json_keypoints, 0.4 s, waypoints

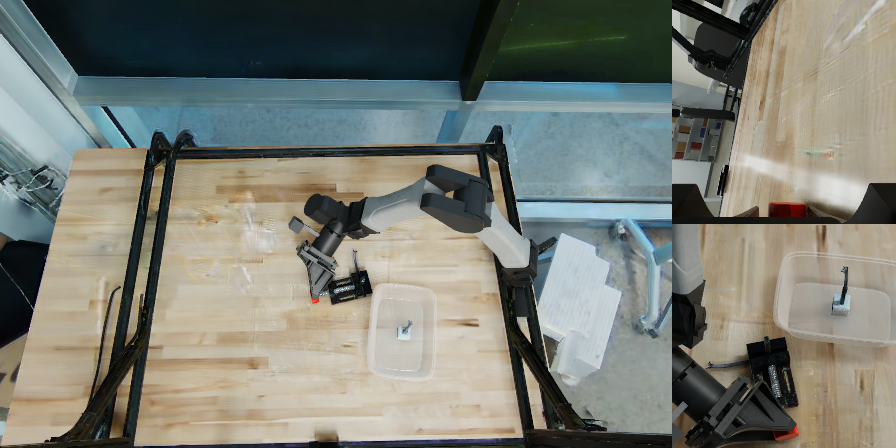R 486 37 28, 56 74 -36, 11 -50 -86, 42. Camera 446 319 1074, -1 -40 -92, -100 1 0
{"arm": {"points": [418.8, -52.5, 71.6, 482.9, 52.3, 55.0, 490.0, 20.8, 1.5]}}

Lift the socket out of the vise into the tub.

{"arm": {"points": [410.0, -50.5, 120.9, 474.5, 44.6, 72.3, 485.9, -8.7, 31.2]}}
